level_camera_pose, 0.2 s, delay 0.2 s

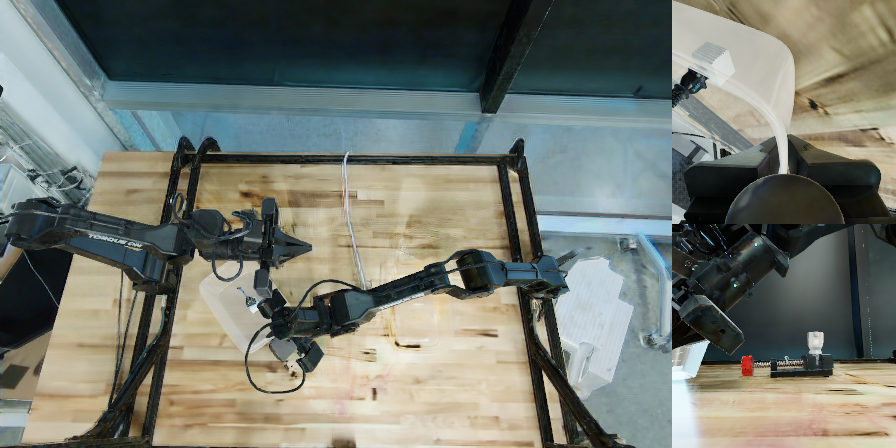R -150 989 171, -70 71 -6, 55 49 -68, 5. Camera 1040, 0 91 41, 100 0 0
R462747293430571494555549432005

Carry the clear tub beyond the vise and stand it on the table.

R462748293429571494555549432000
